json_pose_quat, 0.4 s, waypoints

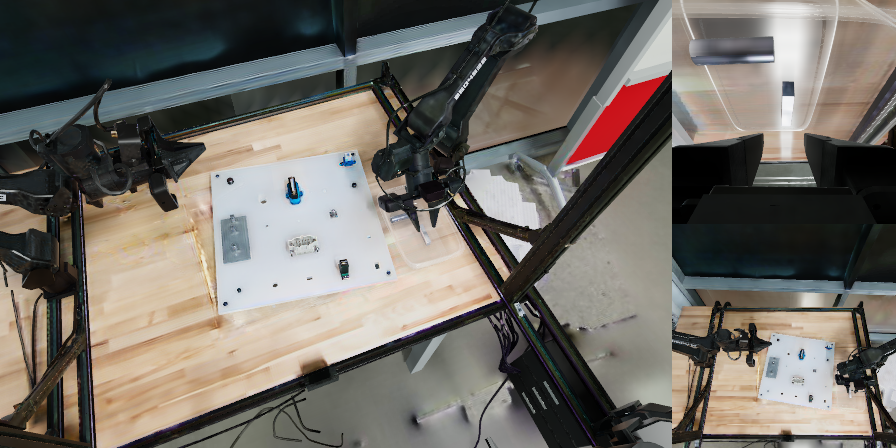R 127 154 50, 2 63 -77, -100 4 1, 33. Camera 494 562 856, -19 -50 -84, -94 35 0
{"arm": {"position": [0.127, 0.154, 0.050], "rotation": [0.240, -0.653, 0.678, 0.236], "gripper": 0.033}}

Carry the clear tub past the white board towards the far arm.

{"arm": {"position": [0.127, 0.154, 0.090], "rotation": [0.232, -0.653, 0.680, 0.238], "gripper": 0.034}}
